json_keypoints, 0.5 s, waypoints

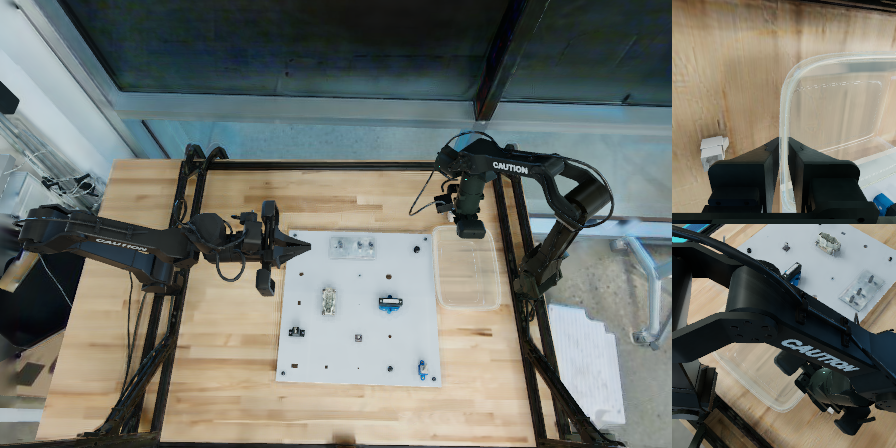R 160 -146 46, 0 39 -92, 1 92 39, 5. Camera 469 298 1038, 2 -42 -91, -100 -2 -1
{"arm": {"points": [160.0, -192.3, 156.2, 159.7, -157.1, 40.8, 159.9, -134.3, 50.4]}}

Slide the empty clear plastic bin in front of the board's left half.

{"arm": {"points": [155.6, -148.5, 175.5, 155.0, -111.2, 61.0, 155.2, -92.7, 68.7]}}
